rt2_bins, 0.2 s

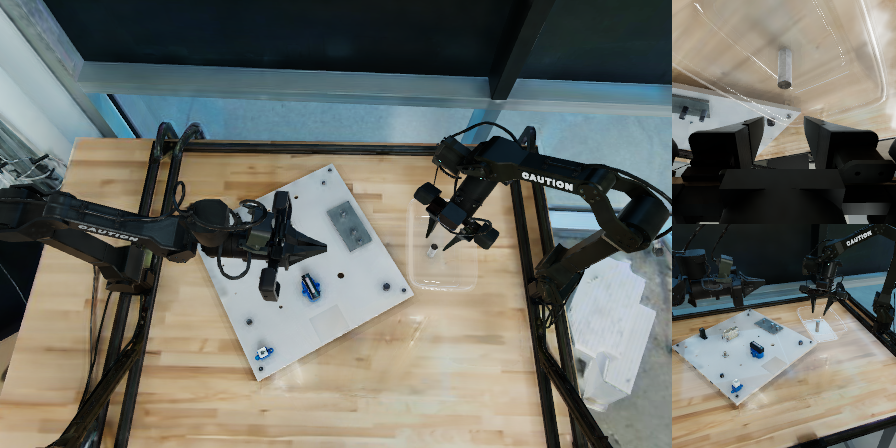R 249 -84 100, 38 45 -81, -78 63 -2, 41. Camera 457 301 1037, 1 -41 -91, -100 -3 0

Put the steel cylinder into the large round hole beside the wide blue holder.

0 128 127 125 123 136 133 127
